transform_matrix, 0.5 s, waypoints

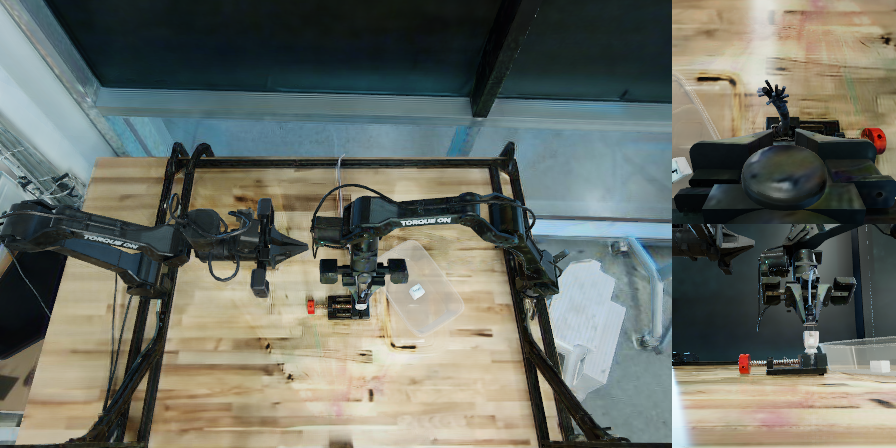R 419 50 105, 0 50 -87, 100 1 0, 19. Camera 484 327 1049, -1 -44 -90, -100 0 1
matrix: -0.008 1.000 0.000 0.419 0.867 0.007 0.498 0.050 0.498 0.004 -0.867 0.105; gripper: 0.019

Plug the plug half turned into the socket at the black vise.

matrix: -0.013 1.000 -0.001 0.419 0.867 0.012 0.497 0.050 0.497 0.005 -0.868 0.093; gripper: 0.000
